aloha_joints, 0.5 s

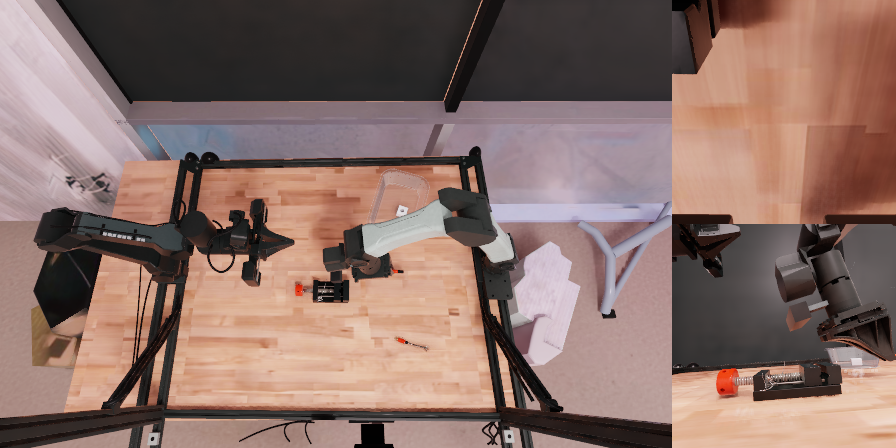R joints 4 124 86 -67 0 3, 288 20 39, -27 -2 -96, 1 -100 2, 8. Camera 447 319 1068, -1 -39 -92, -100 0 0
[0.063, 2.162, 1.494, -1.178, 0.006, 0.057, 0.10]

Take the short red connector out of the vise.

[0.049, 2.259, 1.500, -1.198, -0.011, 0.036, 0.00]
